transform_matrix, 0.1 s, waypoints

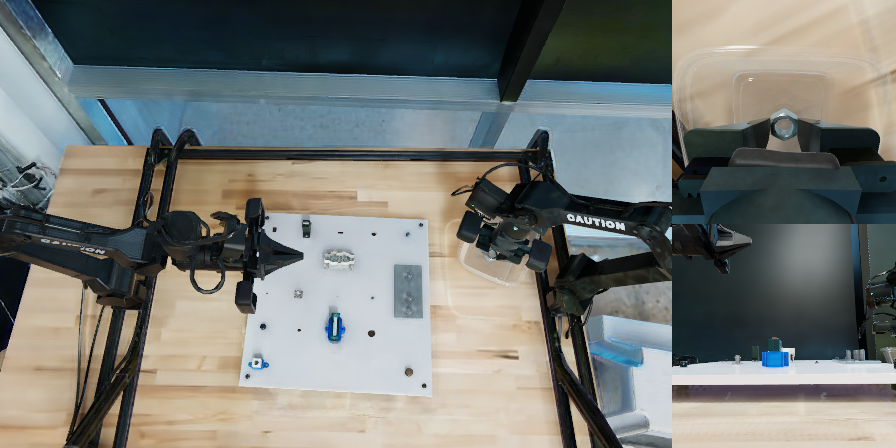R 136 -104 39, 3 -1 -100, 90 -43 3, 24. Camera 473 291 1042, 0 -42 -91, -100 0 0
matrix: 0.428 0.903 0.026 0.136 0.904 -0.428 -0.005 -0.104 0.006 0.026 -1.000 0.039; gripper: 0.024

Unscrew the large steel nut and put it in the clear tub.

matrix: 0.428 0.903 0.023 0.136 0.904 -0.429 -0.003 -0.102 0.007 0.022 -1.000 0.029; gripper: 0.000
